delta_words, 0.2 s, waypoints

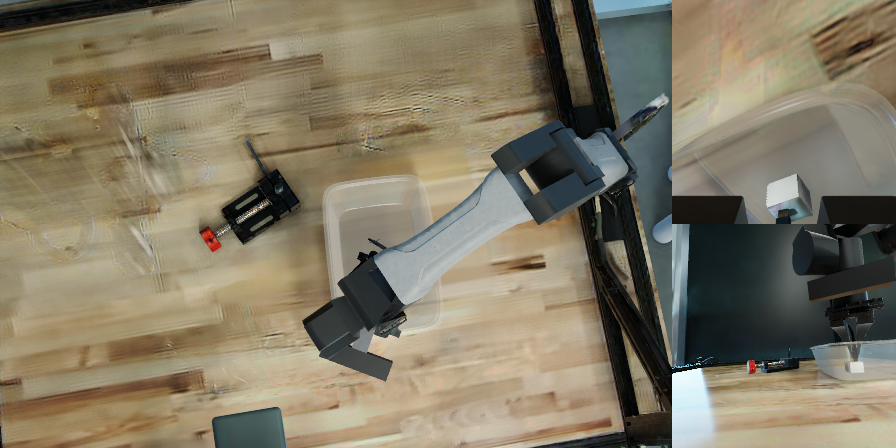R 75 1509 249, 5 98 18, -94 -2 35, 8. Camera 1558, 0 98 20, 100 0 0

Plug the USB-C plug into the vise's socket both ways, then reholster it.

R left 4 up 8 away 2 tipaway 1 ccw 12 tipleft 1 close 8
